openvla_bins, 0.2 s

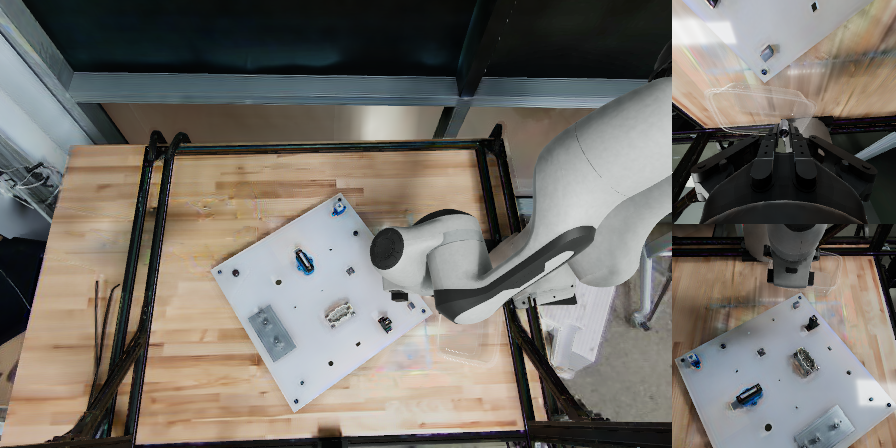R 260 143 965, 55 32 77, 3 -93 36, 15. Camera 1062, 2 -40 -92

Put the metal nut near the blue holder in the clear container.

129 128 128 128 127 128 0
